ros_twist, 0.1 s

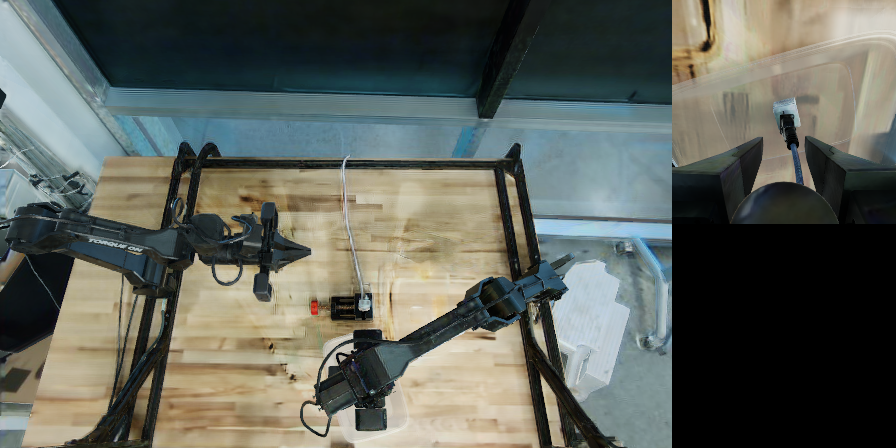R 411 222 77, -2 0 -100, -2 100 0, 35. Camera 474 301 1034, 1 -42 -91, -100 -2 -1

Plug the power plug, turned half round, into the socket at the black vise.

twist: {linear: {x: -0.008, y: -0.003, z: -0.032}, angular: {x: -0.02, y: 0.05, z: 0.02}}
gripper: {position: 0.030}
